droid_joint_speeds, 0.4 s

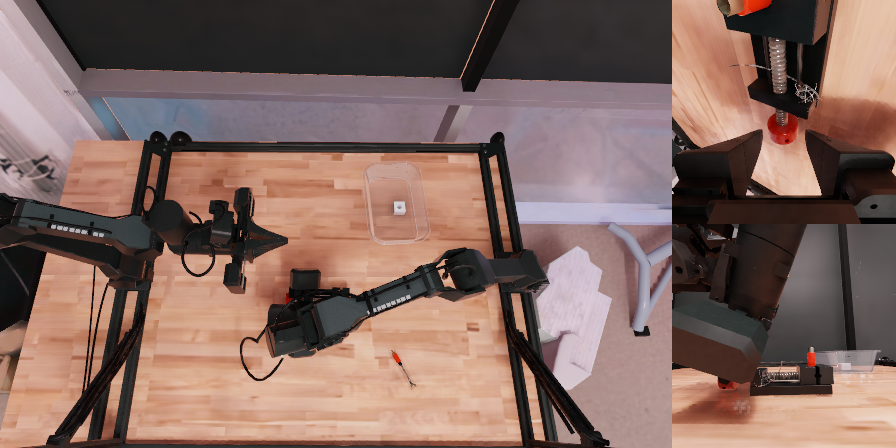R joints 17 140 116 -51 34 10, 527 62 35, 36 -47 -80, 5 87 -49, 42. Camera 478 299 1037, -4 -40 -92, -100 1 4

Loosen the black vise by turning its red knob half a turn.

[0.02, 0.09, 0.02, 0.06, 0.17, -0.03, 0.53]
